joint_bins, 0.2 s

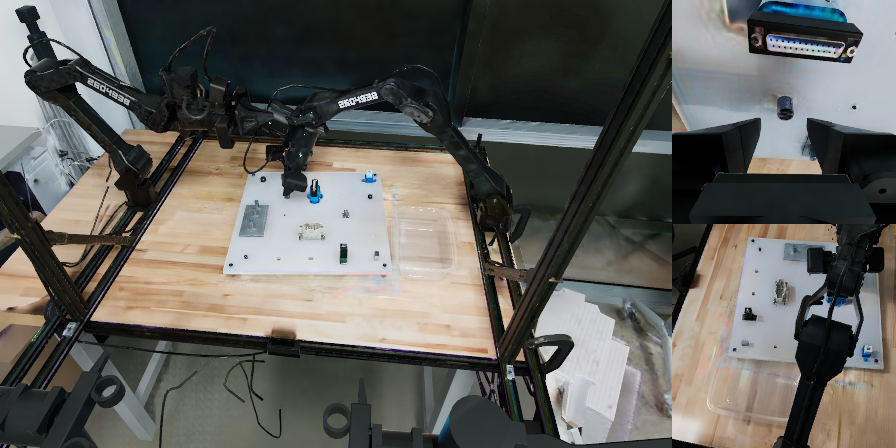R joints -8 134 112 -48 -8 -18, 533 -52 64, 36 9 -93, -20 98 1, 43. Camera 308 821 760, 8 -73 -68, -99 -11 0

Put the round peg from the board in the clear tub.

128 129 125 132 128 128 137
